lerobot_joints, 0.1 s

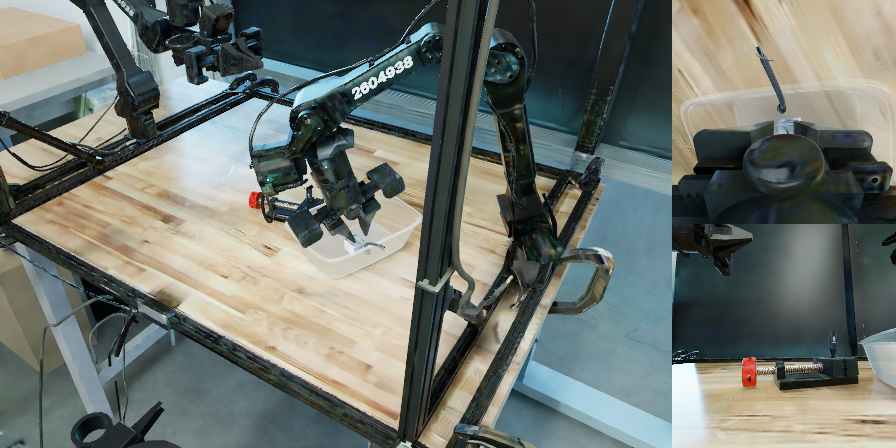R joints 30 110 77 -74 13 64, 258 108 63, -14 -32 -94, 51 79 -34, 19. Camera -108 737 601, 44 -68 -58, -84 -55 0
{"j1.pos": 30.1, "j2.pos": 109.8, "j3.pos": 76.6, "j4.pos": -73.9, "j5.pos": 12.5, "j6.pos": 64.3, "grip.pos": 23}

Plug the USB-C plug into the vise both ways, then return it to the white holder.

{"j1.pos": 30.3, "j2.pos": 109.9, "j3.pos": 75.4, "j4.pos": -72.9, "j5.pos": 12.8, "j6.pos": 64.6, "grip.pos": 25}
